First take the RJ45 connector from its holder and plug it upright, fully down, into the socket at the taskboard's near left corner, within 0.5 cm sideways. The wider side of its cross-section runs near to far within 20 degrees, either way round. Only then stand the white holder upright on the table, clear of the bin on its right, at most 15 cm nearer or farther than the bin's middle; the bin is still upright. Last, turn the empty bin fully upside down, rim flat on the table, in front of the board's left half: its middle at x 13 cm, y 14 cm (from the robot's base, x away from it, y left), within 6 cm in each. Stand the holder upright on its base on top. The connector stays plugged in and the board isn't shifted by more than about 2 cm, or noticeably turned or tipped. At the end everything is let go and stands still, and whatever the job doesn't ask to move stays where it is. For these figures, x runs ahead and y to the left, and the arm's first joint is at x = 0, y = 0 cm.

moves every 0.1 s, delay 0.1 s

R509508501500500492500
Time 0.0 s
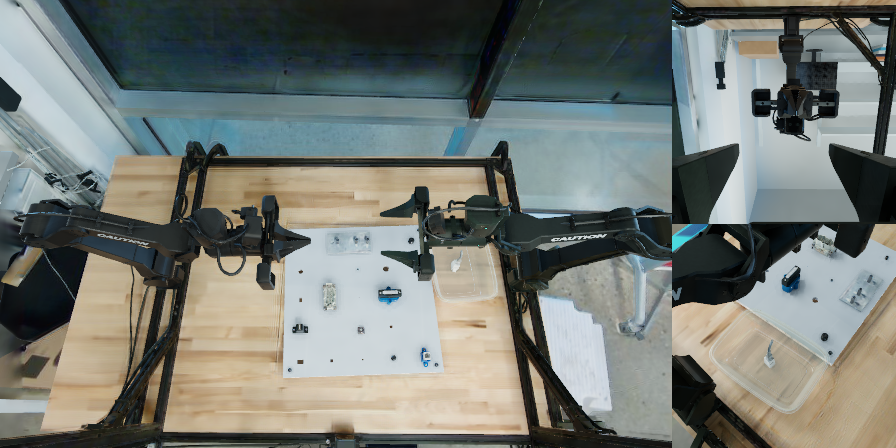C566 R524686327400507504496498400080

R518516503499500484500
R522520504499501480492
R523521503499501480492
R523519502499500481490
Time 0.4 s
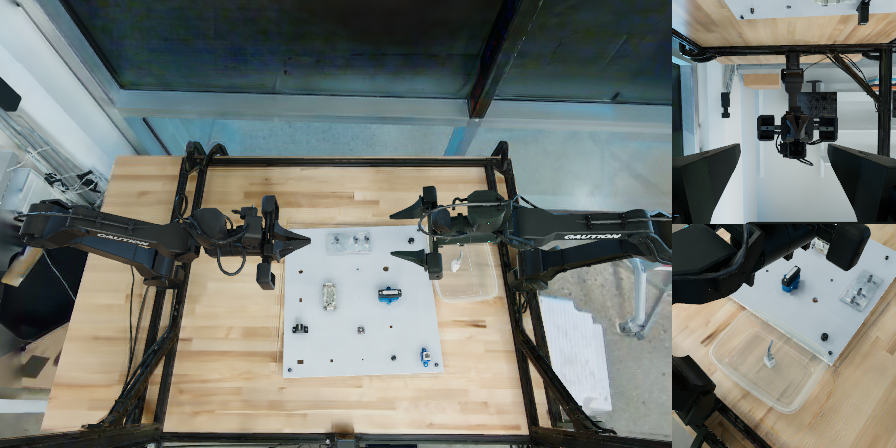C566 R532692328405531504495498400073

R523520503499500481495
R523520503499500480493
R523520503500500480495
R523520503500501480493
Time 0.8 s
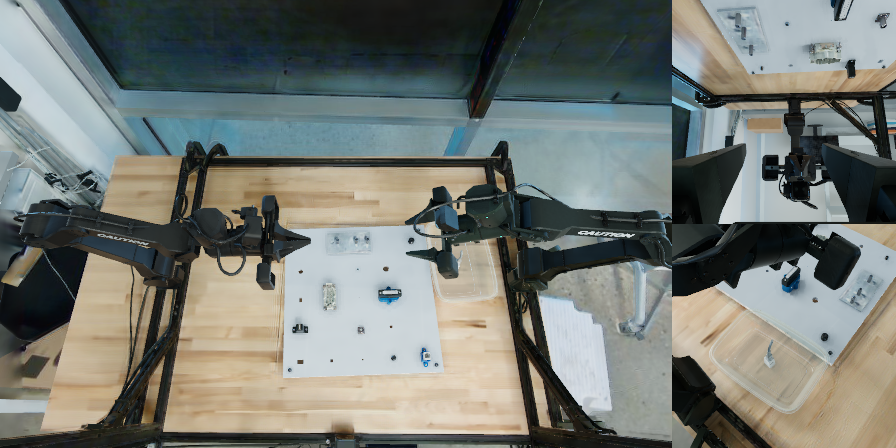C566 R542700330417555504494499400065

R523520503499501481495
R523519503499500481493
R523520504499500480495
R524520502499500480493
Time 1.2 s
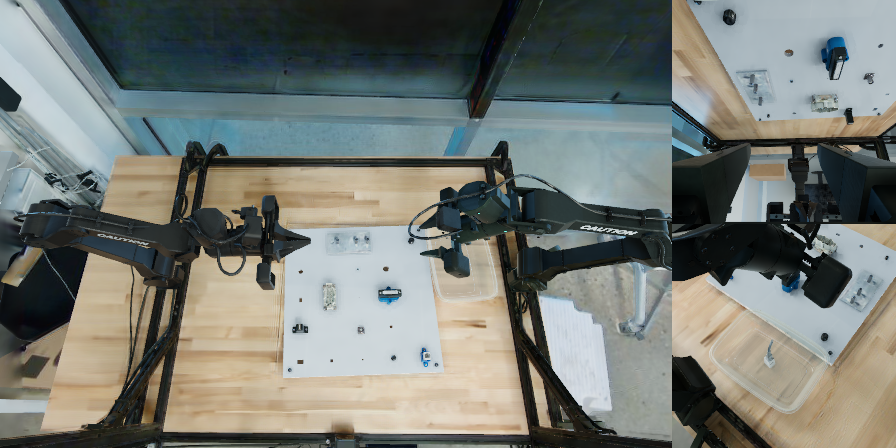C566 R551708331435575504493499400057

R524520502499501480495
R524519503499501480493
R524519504499500480495
R523519504499500480493
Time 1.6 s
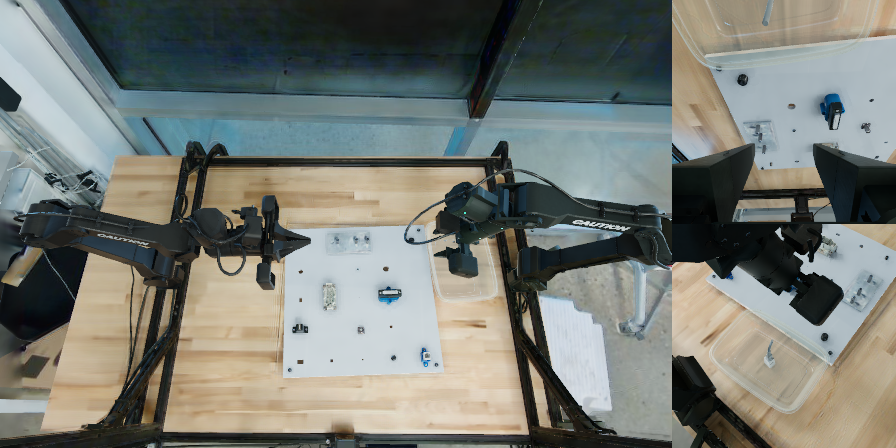C566 R561715332458591503492499400049

R523519503500500481495
R514512502500500488500
R513510502500500489495
R514511502499501488495
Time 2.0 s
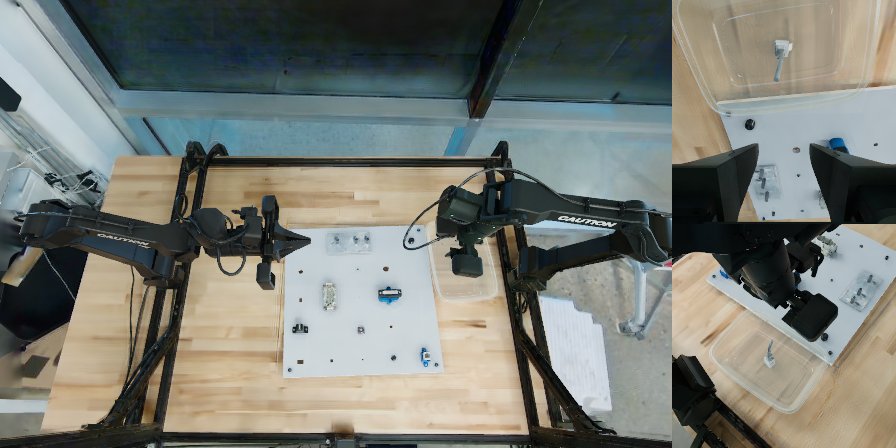C566 R568720333476597502492501400043

R515511502499501488500
R508507501500500493500
R506506501500500494495
R508506501500500494495
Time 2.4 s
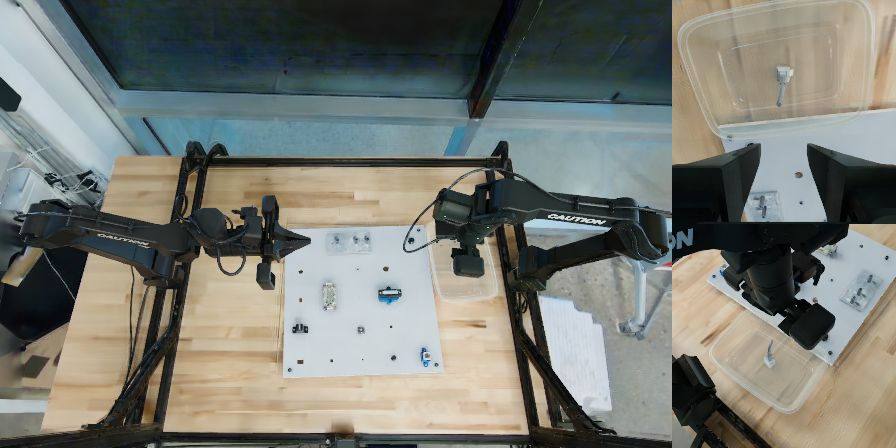C566 R572724333488599502492501400039

R508506501500500494500
R506505501500500495500
R505505501500500495500
R506505500500500495500
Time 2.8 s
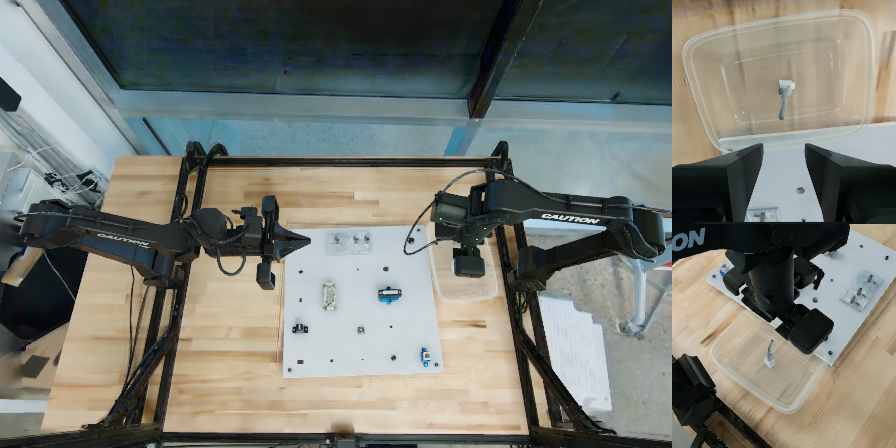C566 R575725333495600502491501400036

R506505500499500495500
R505504501499500496500
R503502501
hold
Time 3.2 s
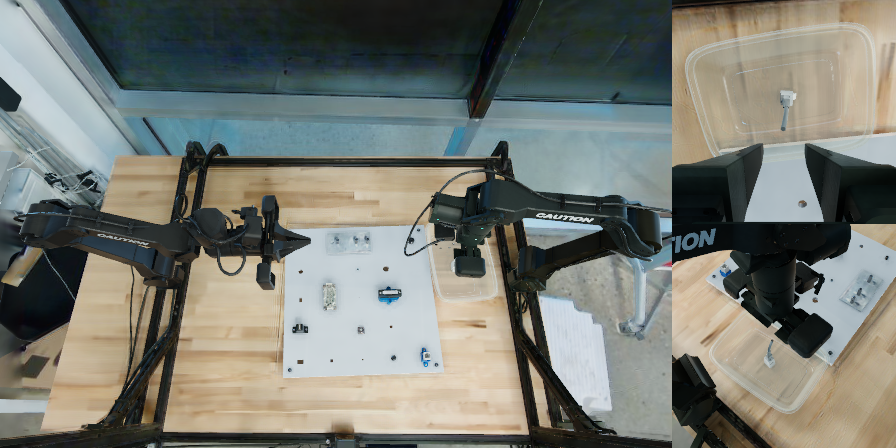C566 R577727334500600501491501400036

hold
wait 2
R505514498500500500493
R512528496500500500493
R513529496
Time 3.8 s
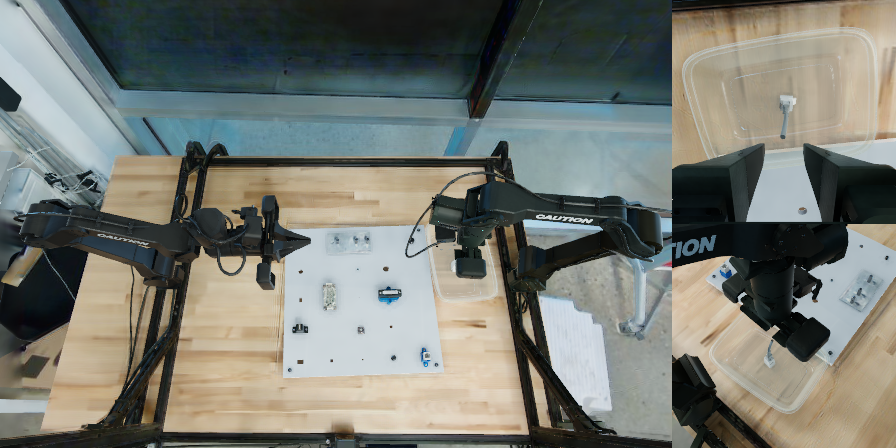C566 R579732333501600501492501400031

R508529497
R505531498
R503524499
R502514500
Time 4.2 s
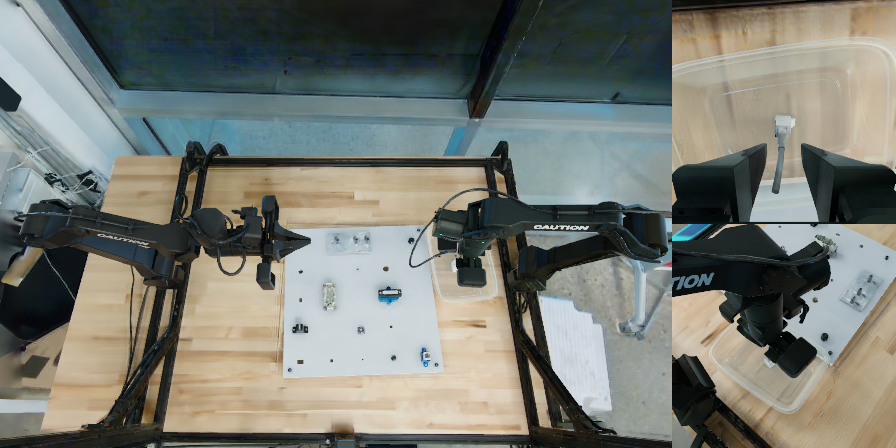C566 R582743332500600501492501400030

R500509500
R500508500
R499505500
R500503500
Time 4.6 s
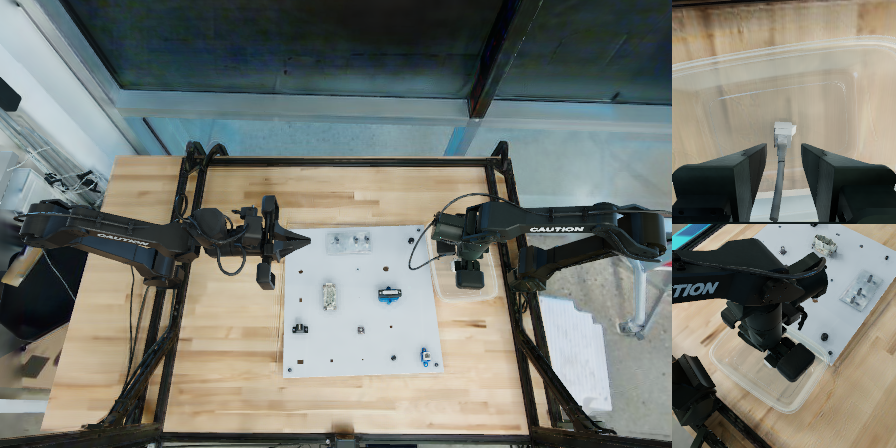C566 R582746332500600501492501400030

hold
R500501500500501500470
R500501500500501500470
R500500500500500500482
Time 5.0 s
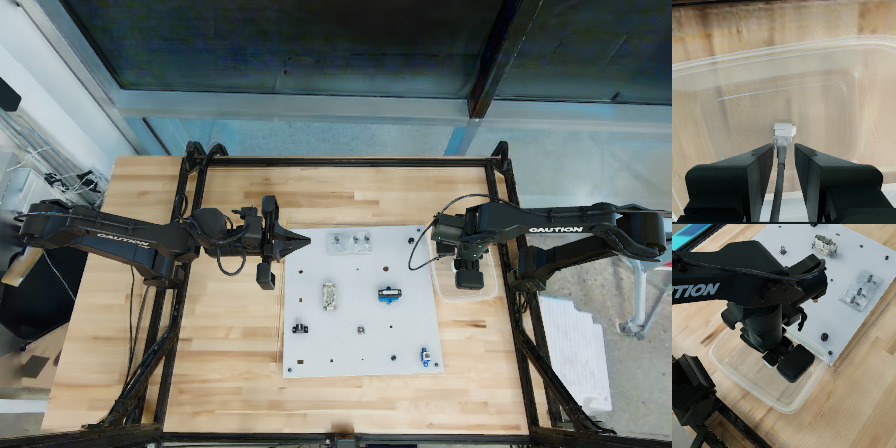C566 R582746332500600501491501400008

R500500500500500500493
R500500500500500500493
R500500500500500500493
R500496500
R500492500
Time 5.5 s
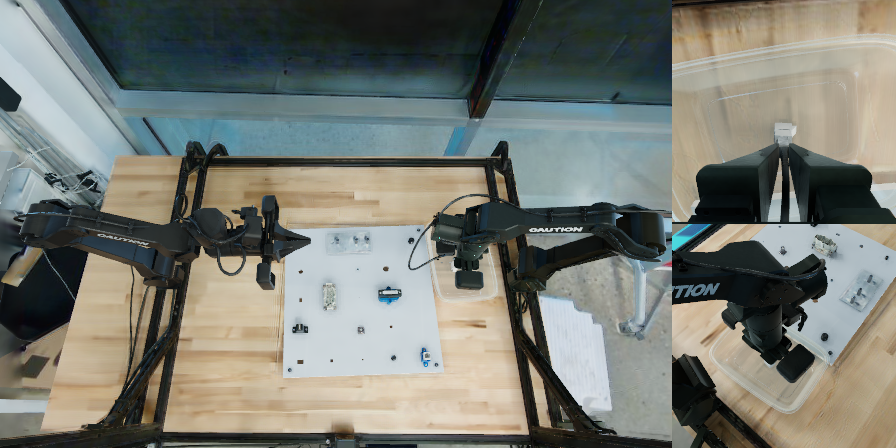C566 R582746332500600501491501400008

R500481500
R500471500
R500479500
R500492500
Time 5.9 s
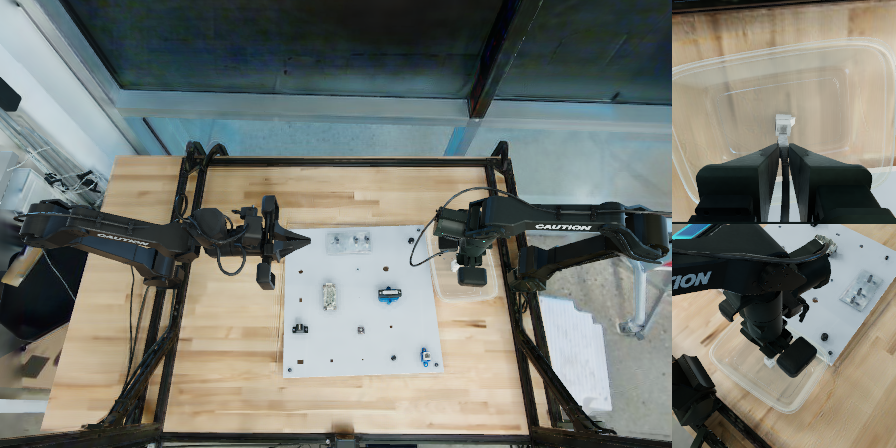C566 R583738332501600501491501400008

hold
hold
hold
R494486486501499501493
R488472470502499501493
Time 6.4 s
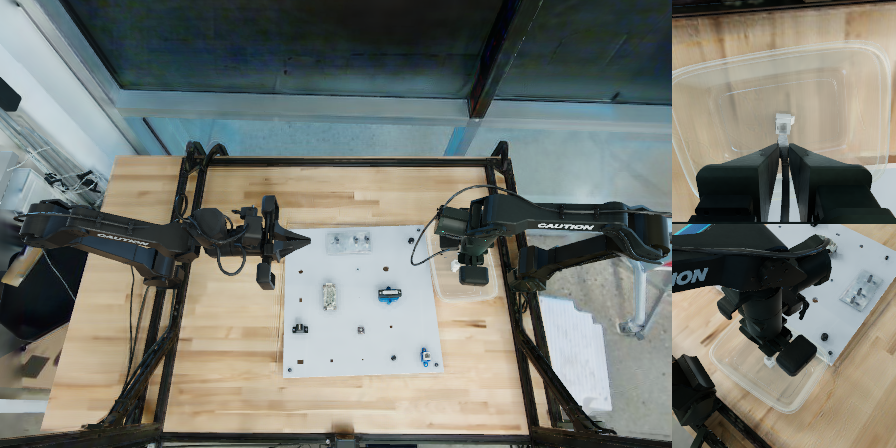C566 R581736331499600502493502400008

R485478464503499502493
R485493466503499502493
R484500467503498503493
R490499479
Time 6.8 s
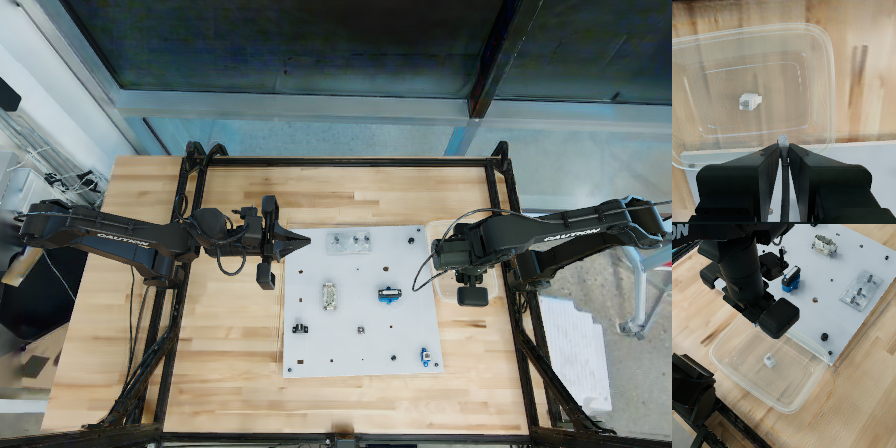C566 R575731316497600506495506400008

R491500479502499501493
R488500473503498501493
R485500466503498502493
R490500479
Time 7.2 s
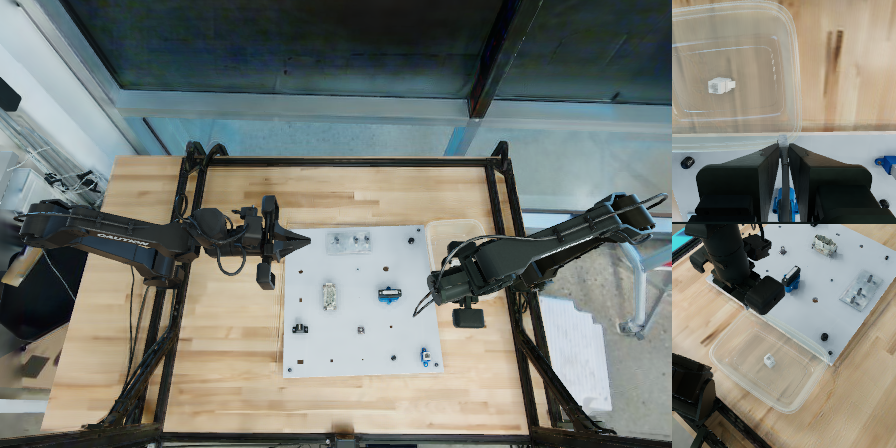C566 R570731306495599510496510401008

R490500479502499502493
R488499473503498502493
R485499466503498503493
R490499479
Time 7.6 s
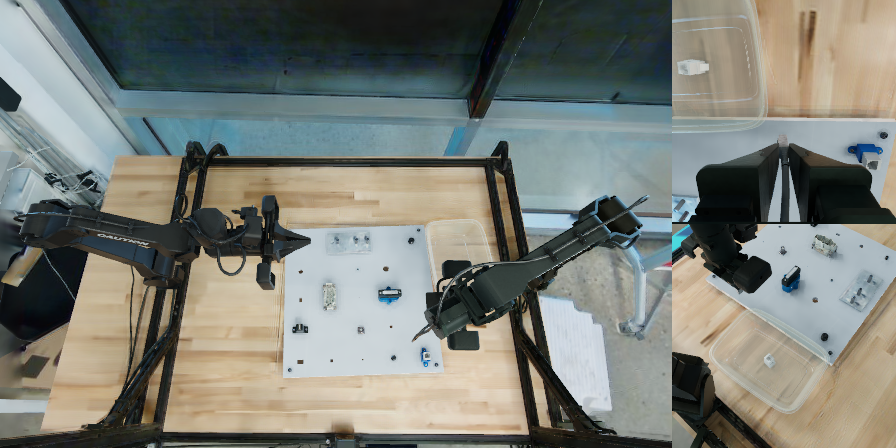C566 R566731296492599513498513401008

R490500479502499502493
R487500473503498502493
R486500468503498502493
R490500479
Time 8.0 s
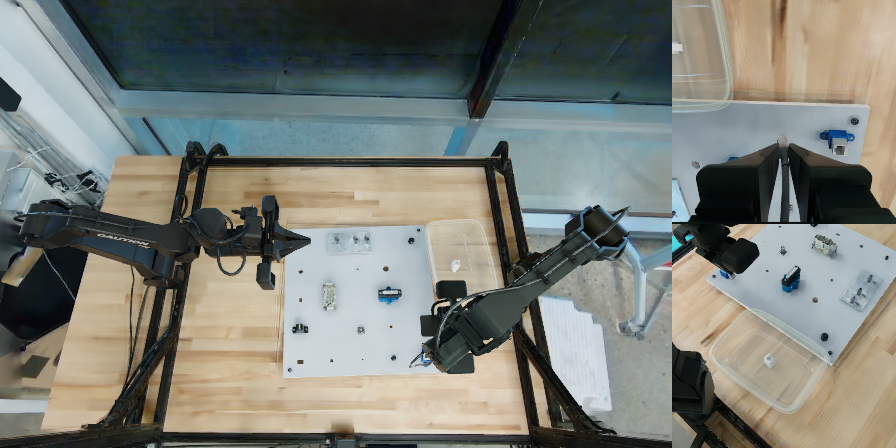C566 R561731285489598516500517401008

R493501484
R493502484501499501493
R493503484
R494502488
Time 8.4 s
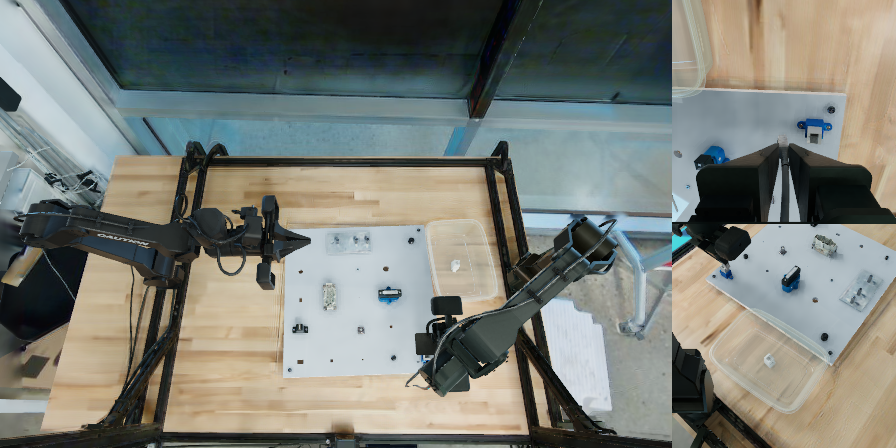C566 R558732279488598518502518402008

R496502490
R496501492
R497501493
R497500494
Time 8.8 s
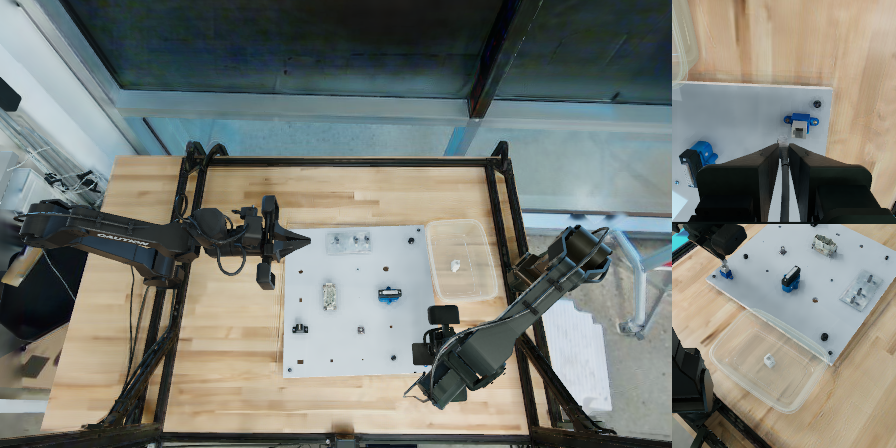C566 R556733276488598518501518402008

R498501495
R498501495
R497501495
R498500497
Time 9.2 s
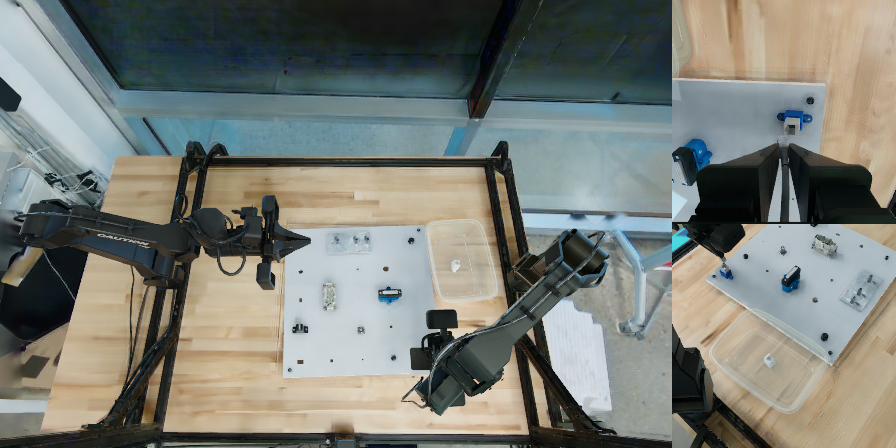C566 R555733274488598518501518402008

hold
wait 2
R500503500
R499504499
R499506500
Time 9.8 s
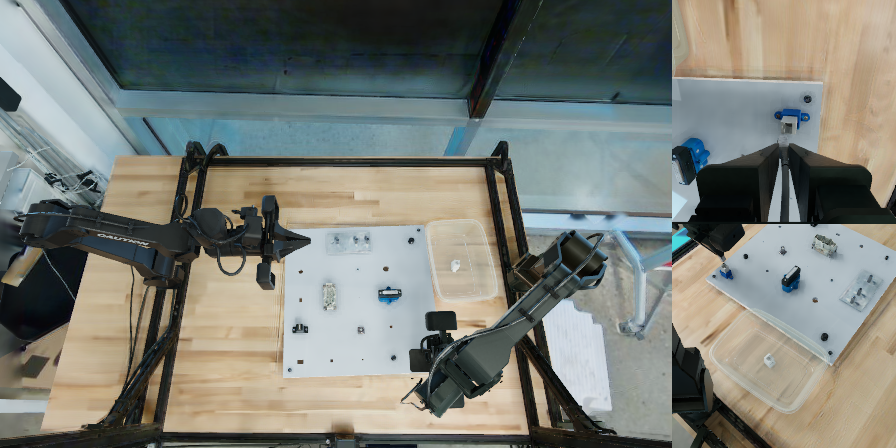C566 R555734273488598518501518402008

R499506500
R499506500
R499506499
R499506500
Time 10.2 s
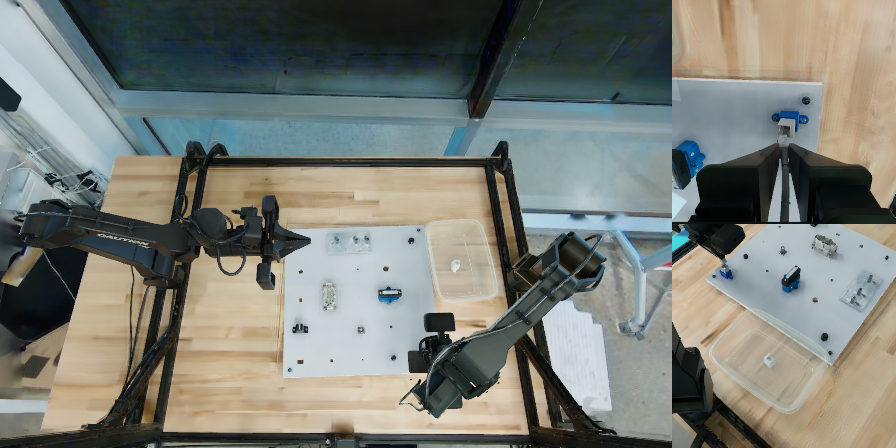C566 R555736273488598518501518402008

R500506500
R500505500
R500504500
R500504500
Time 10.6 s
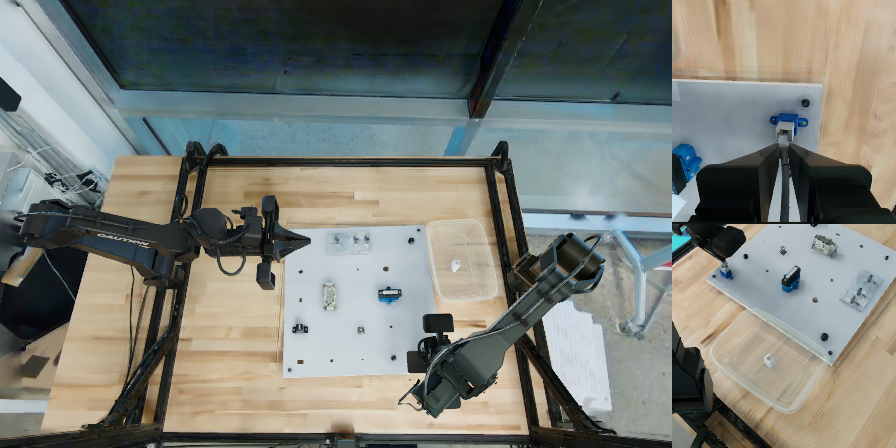C566 R555738273487598518501518402008

R500500500
R500500500
R500500500
hold
R501500499
R502500498
R503500497
R504501498
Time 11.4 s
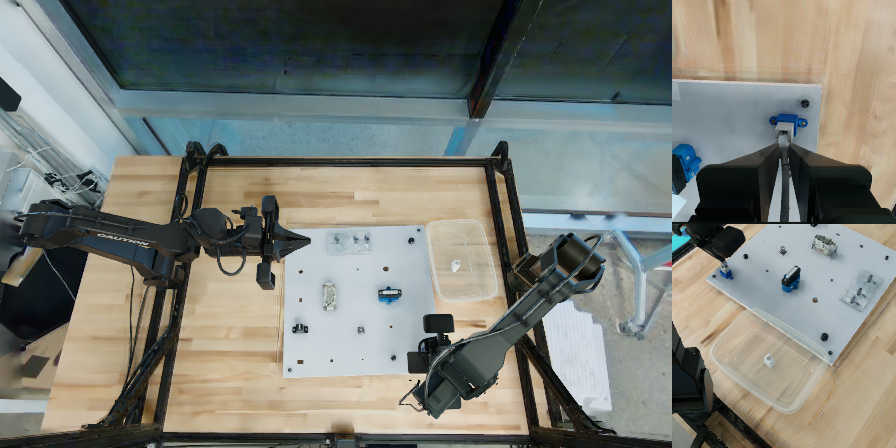C566 R555738273487597518501519402008

R503502499
R503504498
R501503499498500499493
R501502500495500497493
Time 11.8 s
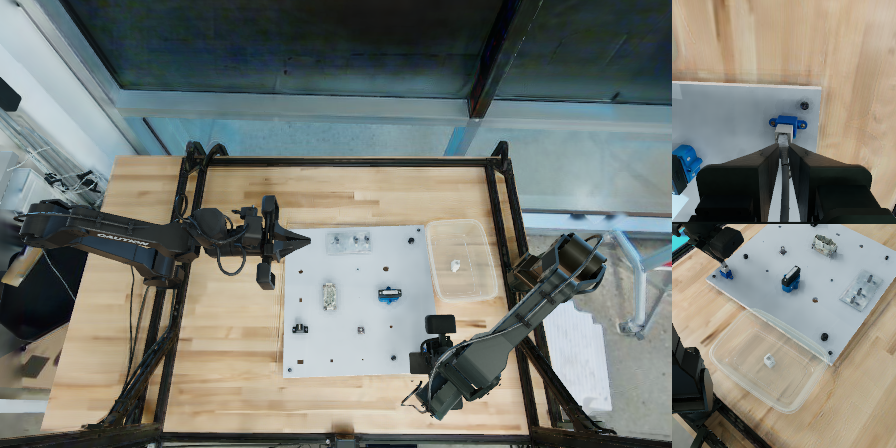C566 R556738273486597518501519402008

R501501500494499495493
R501501500494499494493
R501500500494499495493
R501500500494499495493
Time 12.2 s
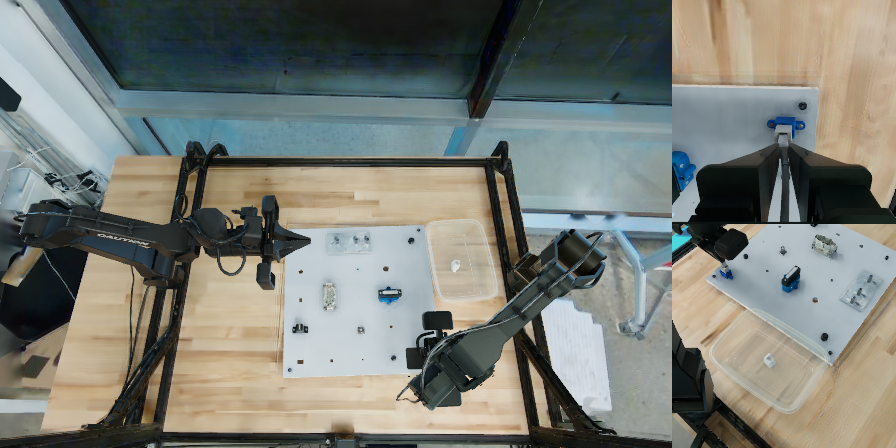C566 R556738273492599510502510401008

R500500500494499495493
R500500500493499495493
R501501500496500496493
R500501501
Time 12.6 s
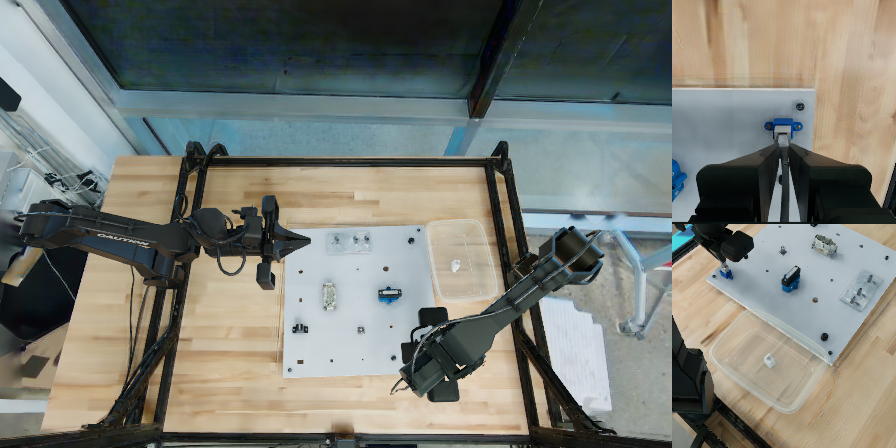C566 R555738273498600502503502400008

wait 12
R500502500
R500505500
R500504500
R500500500
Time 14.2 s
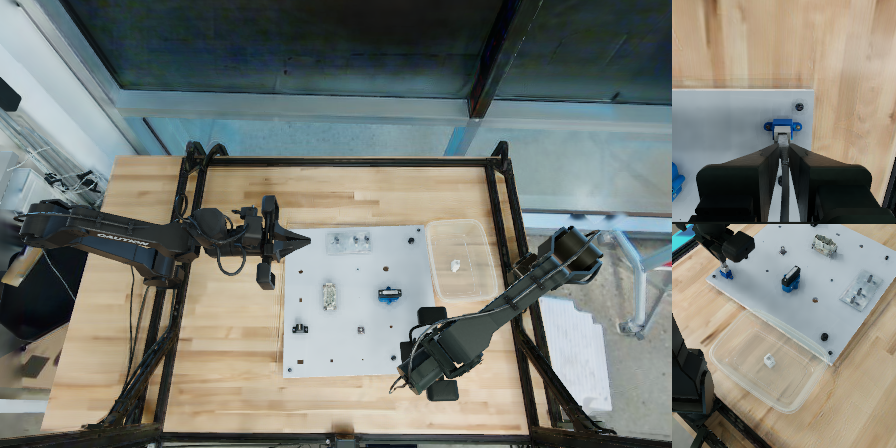C566 R555738273499600502502502400008

hold
R500500500
R500500500
R500499500
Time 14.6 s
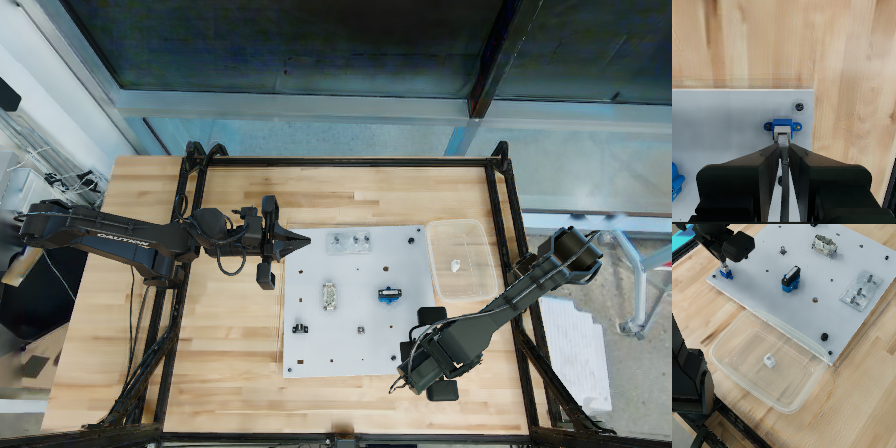C566 R555738273499600502502502400008

hold
R500493500503500503493
R500487501506500505493
R499486501511501509493
R498486502514501512493
R499491502510501508493
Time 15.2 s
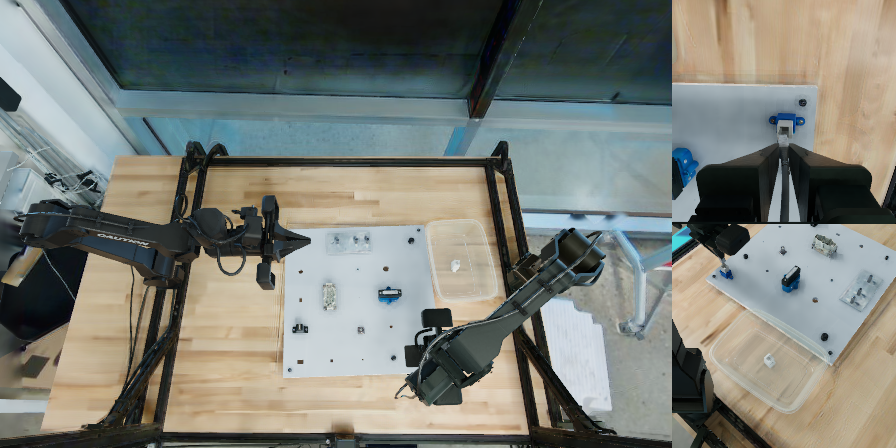C566 R555734273489598515501516401008

R499496500503500503493
hold
hold
hold
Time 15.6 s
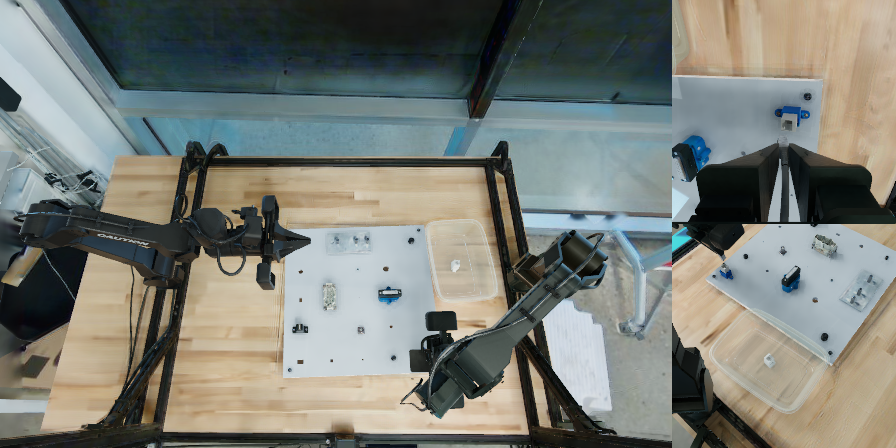C566 R555733273486597518501519402008

hold
R500502501
R500505501
R500505500
R500503500
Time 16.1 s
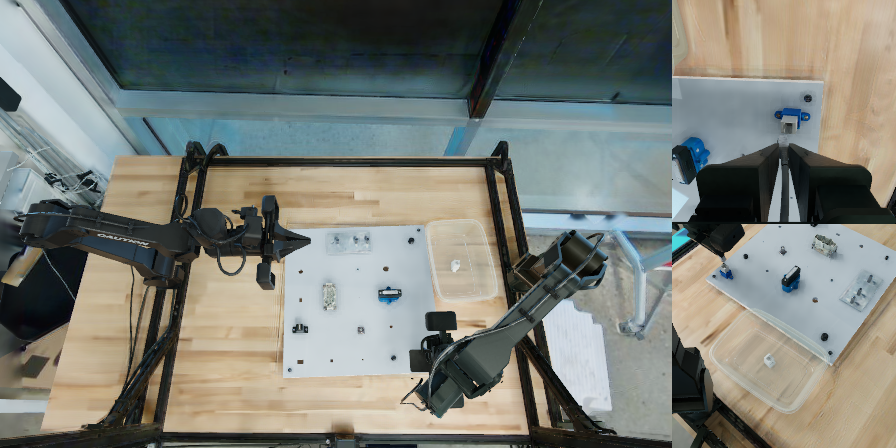C566 R555734273486597518501519402008

R500503500
R500505499
R500506499
R499504500
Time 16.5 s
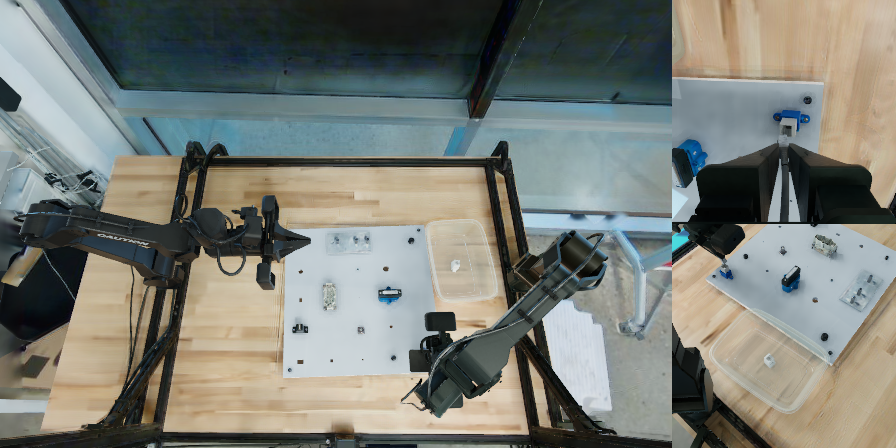C566 R555736273486597518501519402008

R500503500
R499504500
R500503499
R500503499
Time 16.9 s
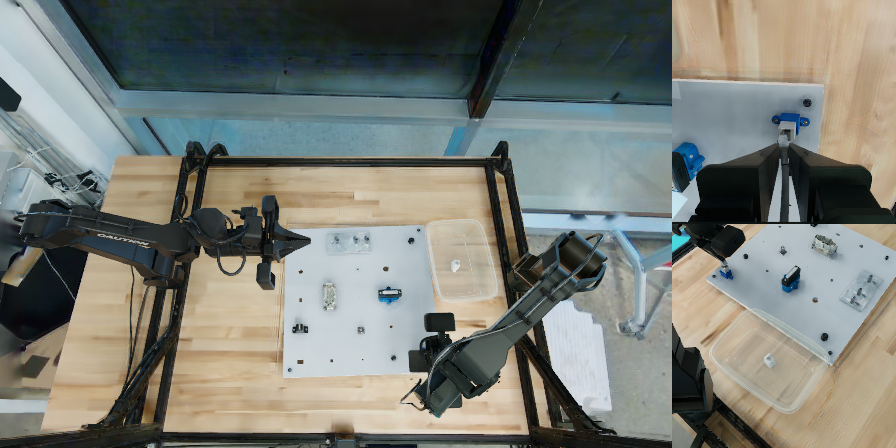C566 R555738273486597518501519402008

R500504500
R500504500
R500500500
hold
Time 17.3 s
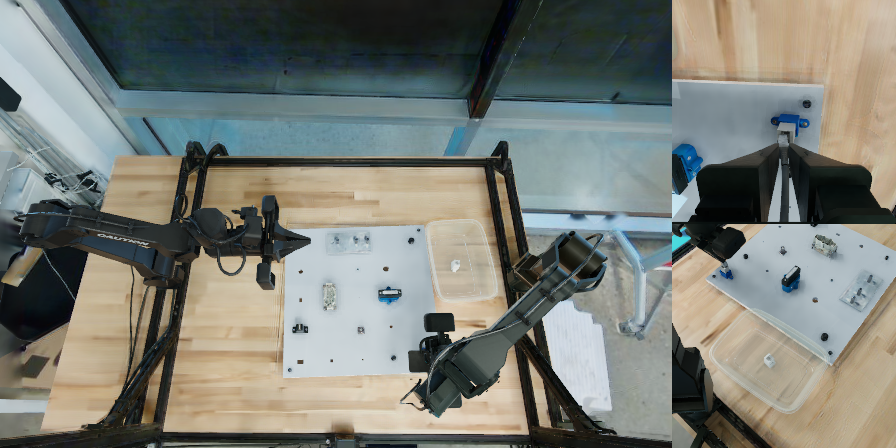C566 R555738273486597518501518402008

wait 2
R501499499
R502500498
R502500498
R502501498
R502501498
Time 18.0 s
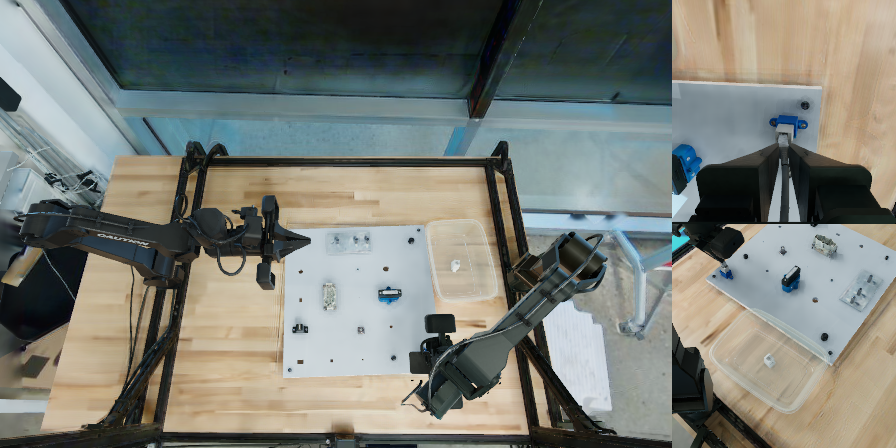C566 R556738273486597518501519402008

R503501498
R502501499498500498493
R501501500495500496493
R500500500493499495493
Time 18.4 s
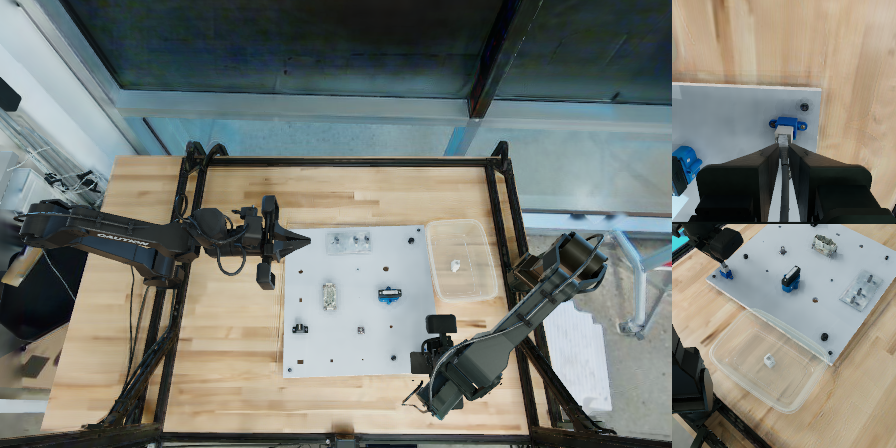C566 R556739273488598517501517401008

R500500499493499495493
R500500500494499495493
R500500500494499496493
R500500499493499496493
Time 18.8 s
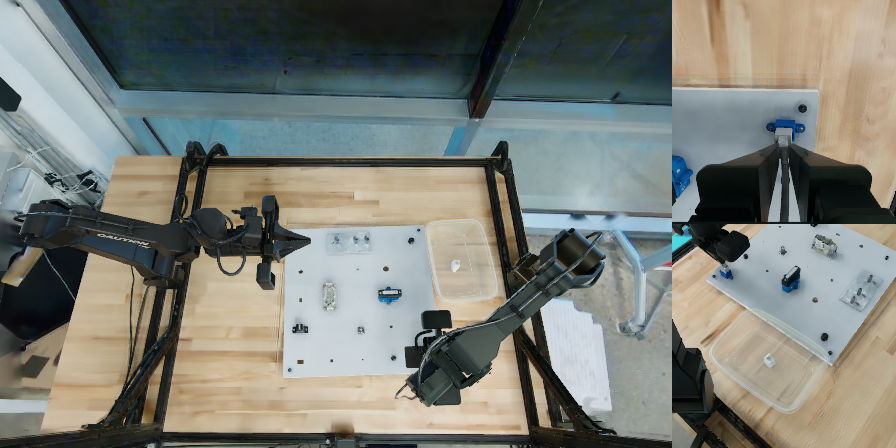C566 R556739273495600508502508400008

R501500499493499495493
R499500500496500497493
R499500500
hold
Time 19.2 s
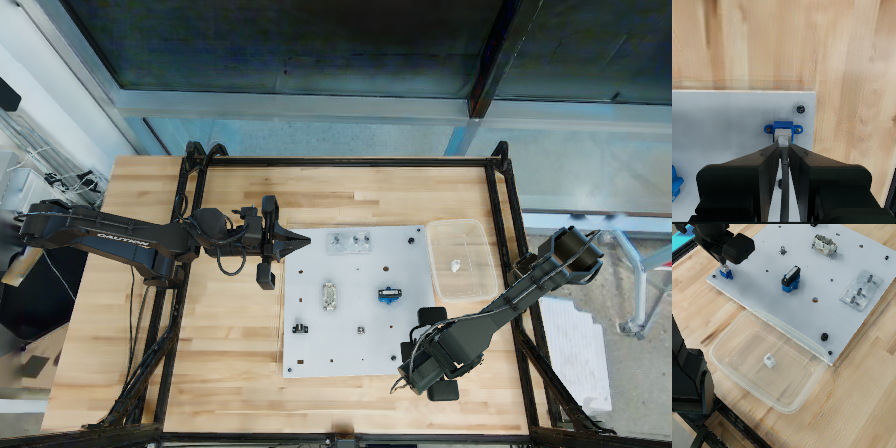C566 R556739273499600502503502400008

hold
R500500500
R500501500
R500500500
R500500500
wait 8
R499502501
R498503501
R499505501
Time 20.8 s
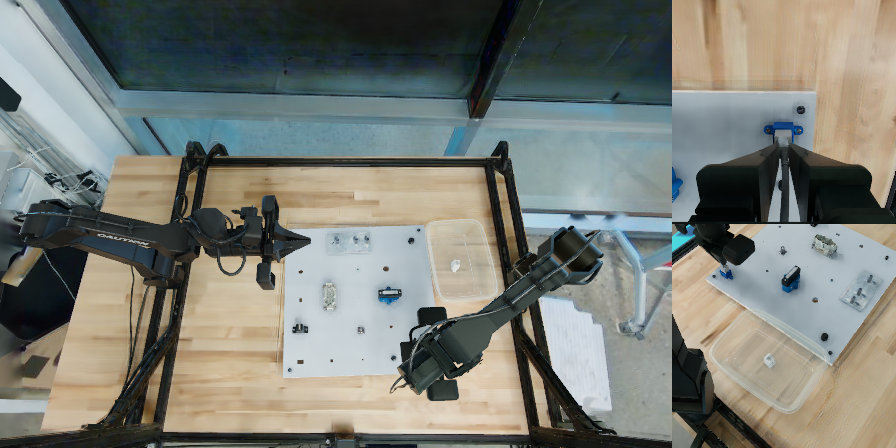C566 R556740273499600502503502400008

R500506501
R499505500
R499505501
R500505501
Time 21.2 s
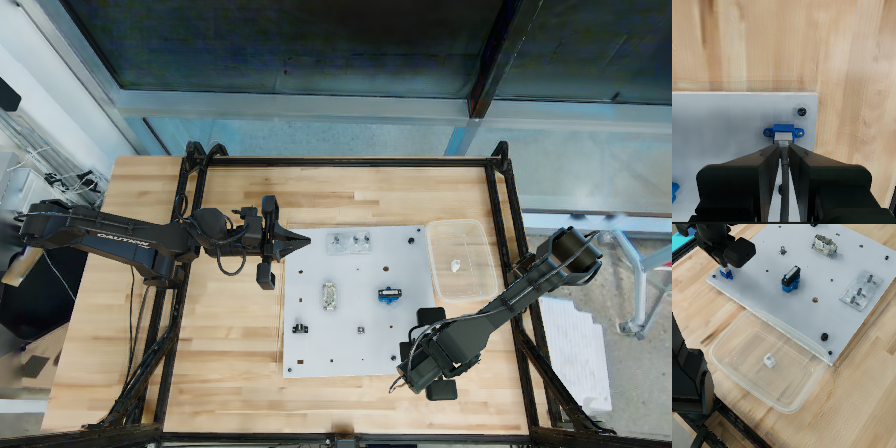C566 R556742273499600502503502400008

R500506501
R500500500
R500500500
hold
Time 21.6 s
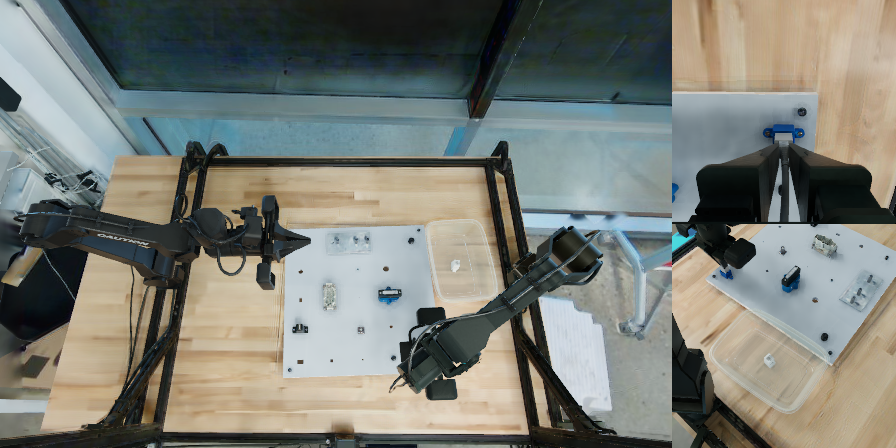C566 R556742273499600502503502400008

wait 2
R500503501
R500504502
R501505501
R500500500
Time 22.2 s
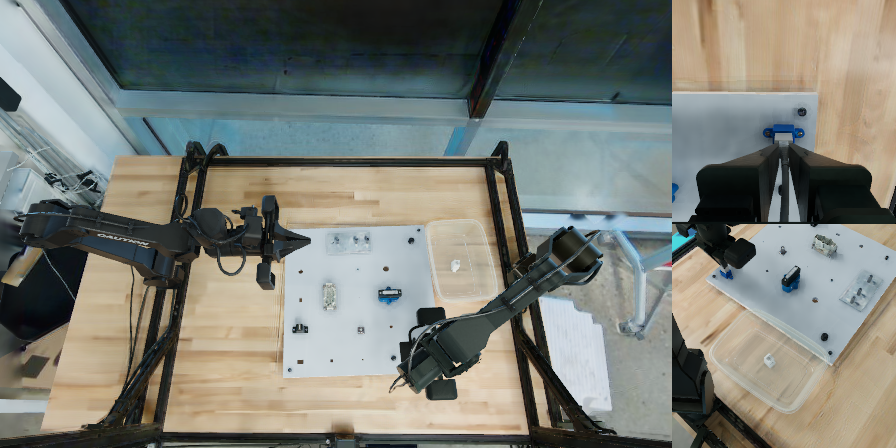C566 R556742273498600501503501400008

hold
hold
hold
hold
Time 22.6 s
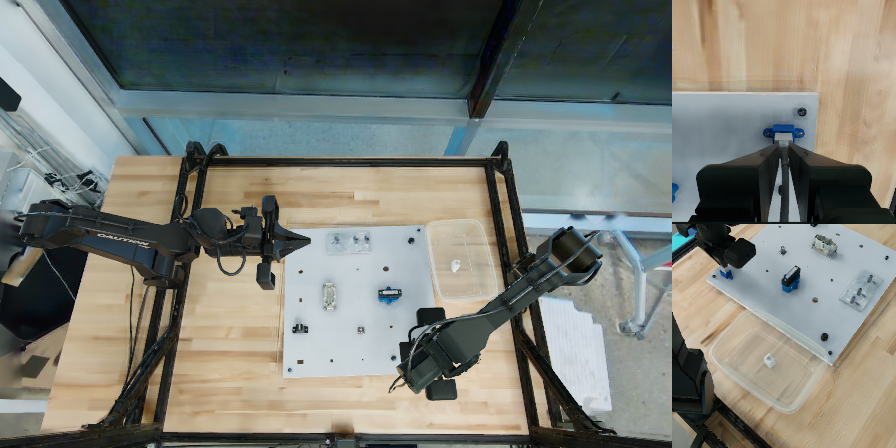C566 R556742273499600502503502400008

R500503501
R500504501
R500505501
R500505501
R500500500
R500500500500500500493
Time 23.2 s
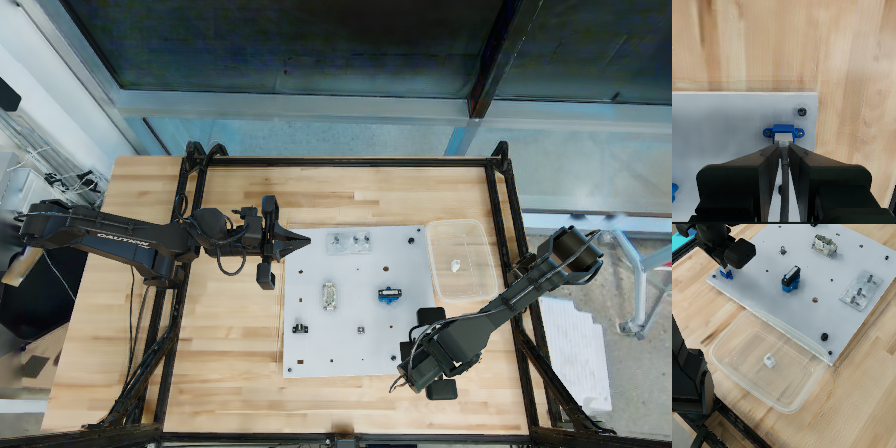C566 R556742273498600501503501400008

R500501500
hold
hold
hold
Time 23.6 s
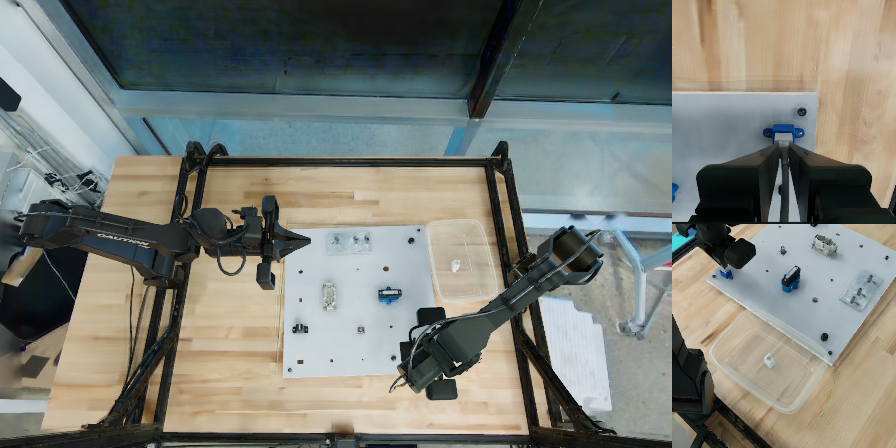C566 R556742273498600501503501400008

R500501500500500500523
R500501500500500500523
R499501500500500500518
hold
hold
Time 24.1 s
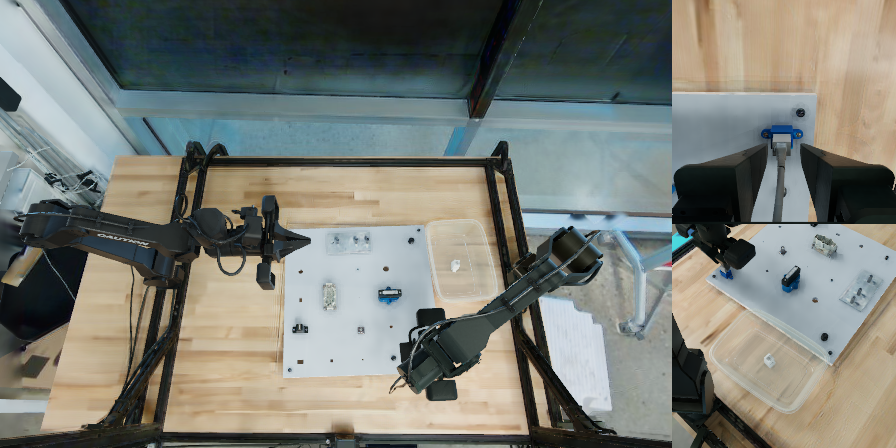C566 R556742273498600501503501400029

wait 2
R505480501
R510461501501500499500
R518462508
R525476515
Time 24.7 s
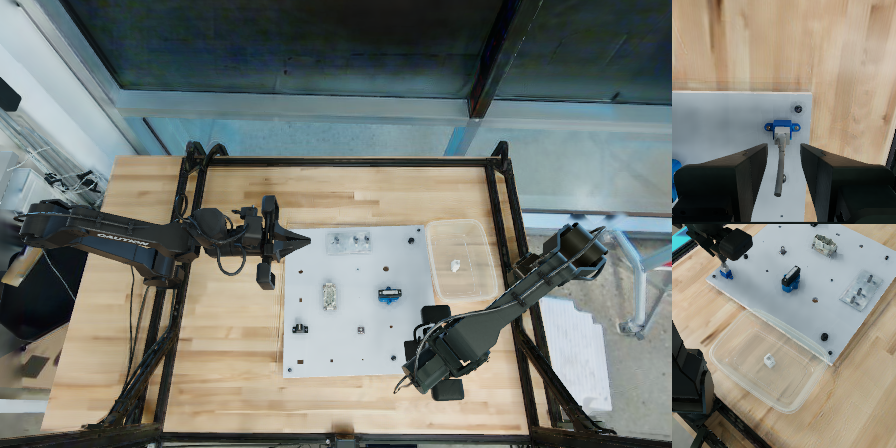C566 R560731274499600502503502400029

R526484516
R521493523500501499500
R517501530500502500500
R515505535
